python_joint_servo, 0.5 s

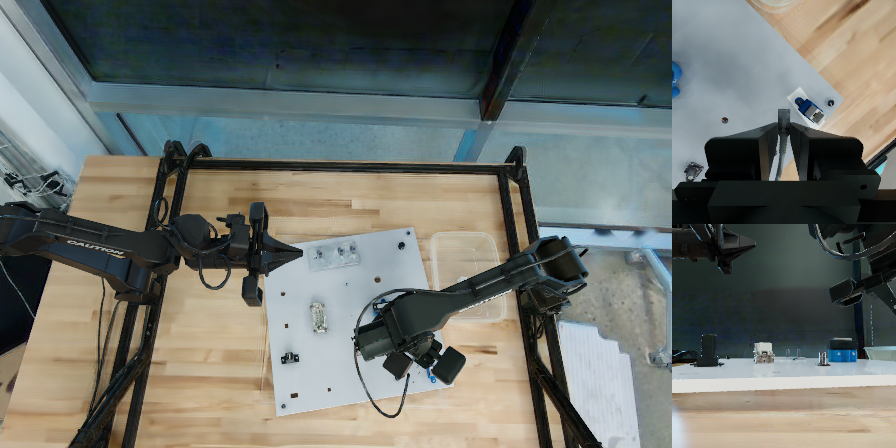R joints 20 111 88 -76 -10 -33, 293 136 90, -22 11 -97, -76 61 24, 11. Camera 472 307 1043, 0 -44 -90, -100 -3 1
arm.servo_j([0.346, 1.944, 1.528, -1.328, -0.174, -0.572])
arm.gripper.move(0.011)

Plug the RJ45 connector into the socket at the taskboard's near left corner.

arm.servo_j([0.237, 1.842, 1.366, -1.187, -0.394, -0.921])
arm.gripper.move(0.000)
